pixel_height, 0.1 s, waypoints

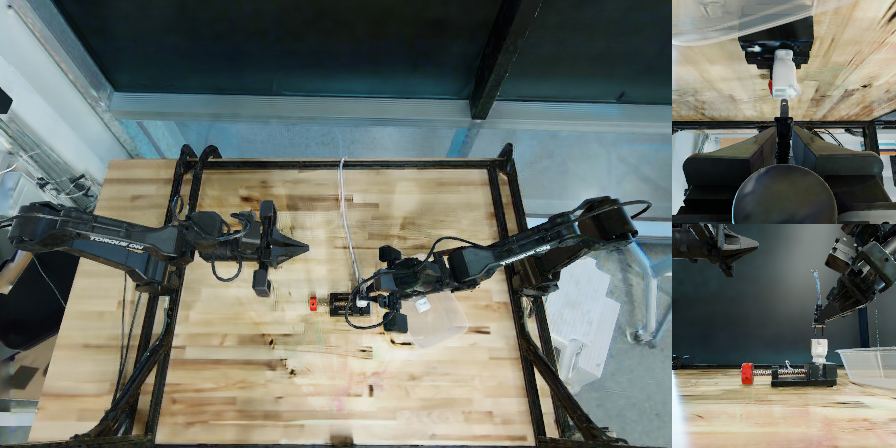R 61 903 248, -76 65 -1, 1 -1 -100, 12. Camera 1018, -1 90 43, 100 1 0

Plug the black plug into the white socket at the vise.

R366297101500500500488
